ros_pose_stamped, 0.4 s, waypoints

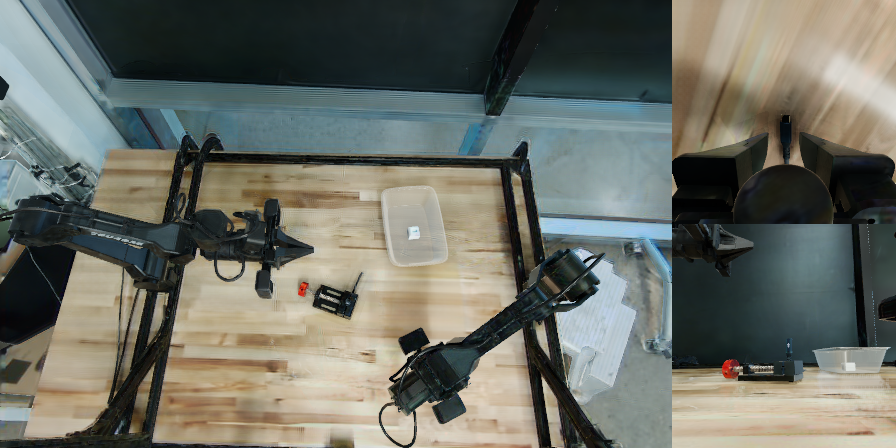R 280 206 24, -1 0 -100, -45 89 0, 28. Camera 471 300 1057, 2 -41 -91, -100 -3 -1
pose: {position: {x: 0.2800, y: 0.2062, z: 0.0243}, orientation: {x: 0.231, y: -0.973, z: 0.001, w: 0.006}}
gripper: {position: 0.0285}

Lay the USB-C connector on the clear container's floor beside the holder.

pose: {position: {x: 0.2800, y: 0.2091, z: 0.0165}, orientation: {x: 0.230, y: -0.973, z: 0.003, w: 0.005}}
gripper: {position: 0.0304}
